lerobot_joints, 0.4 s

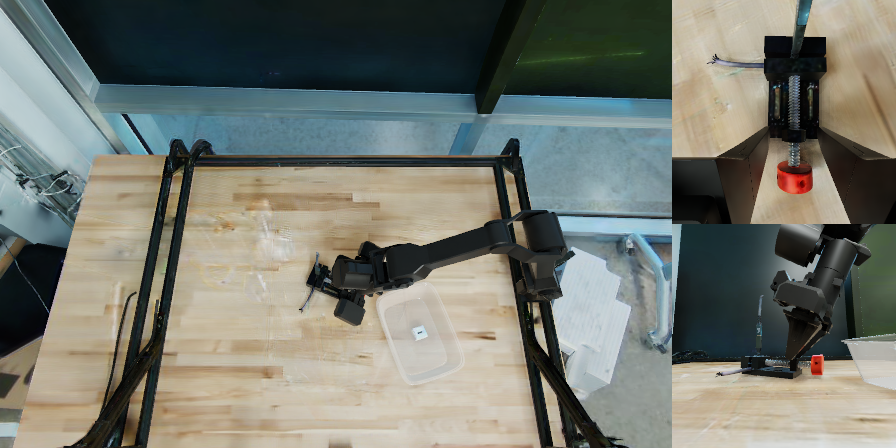R joints 4 113 75 -28 11 23, 448 3 41, 41 -15 -90, -36 -93 0, 44. Camera 476 303 1039, 0 -42 -91, -100 -1 0
{"j1.pos": 4.4, "j2.pos": 112.6, "j3.pos": 74.5, "j4.pos": -28.1, "j5.pos": 10.7, "j6.pos": 23.3, "grip.pos": 51}

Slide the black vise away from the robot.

{"j1.pos": 4.3, "j2.pos": 113.5, "j3.pos": 73.3, "j4.pos": -25.9, "j5.pos": 10.6, "j6.pos": 23.2, "grip.pos": 46}
